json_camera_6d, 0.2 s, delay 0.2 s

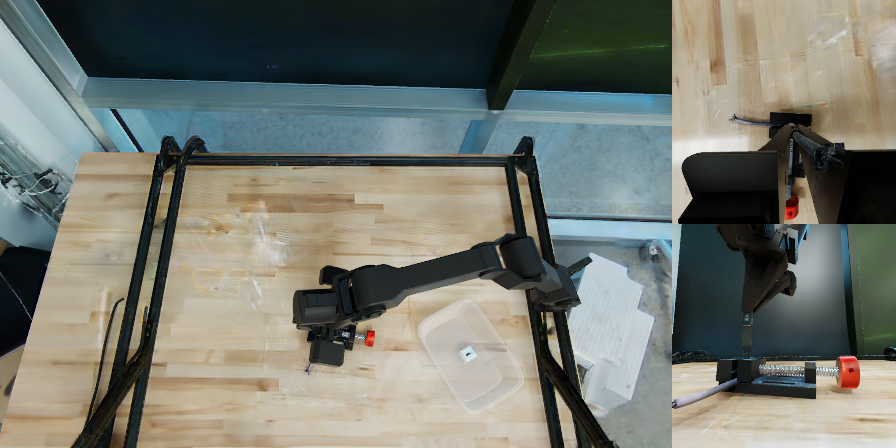R -35 200 947, -39 36 85, 11 -90 43, 5. Camera 1045, 0 -43 -90
{"arm": {"position": [-0.035, 0.200, 0.947], "rotation": [-0.916, -0.255, -0.310, 0.105, -0.898, 0.428], "gripper": 0.005}}

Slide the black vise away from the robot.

{"arm": {"position": [-0.030, 0.197, 0.941], "rotation": [-0.917, -0.254, -0.307, 0.106, -0.898, 0.427], "gripper": 0.043}}
